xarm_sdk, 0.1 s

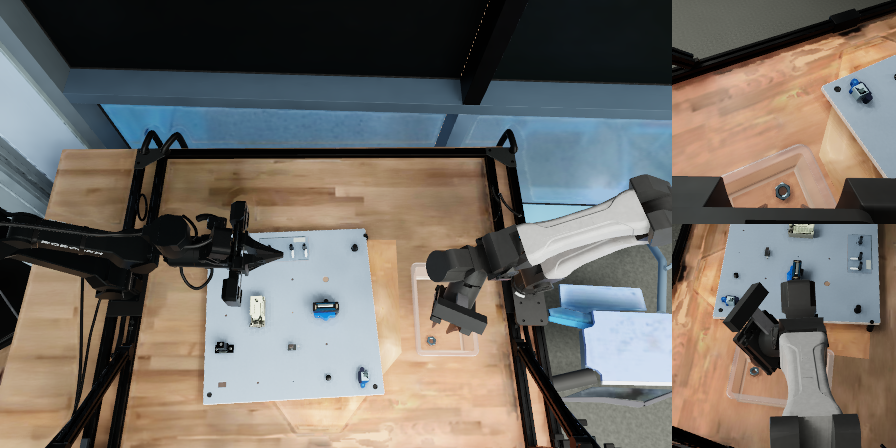R 215 111 92, 27 64 -72, 92 -39 0, 28. Camera 449 305 1079, -1 -39 -92, -100 0 1
arm.set_servo_cartesian([215.4, 111.2, 91.8, 179.9, -44.0, 67.2])
arm.set_gripper_position(326)

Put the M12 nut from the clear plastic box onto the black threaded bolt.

arm.set_servo_cartesian([209.4, 109.3, 83.7, 181.6, -42.9, 65.5])
arm.set_gripper_position(324)
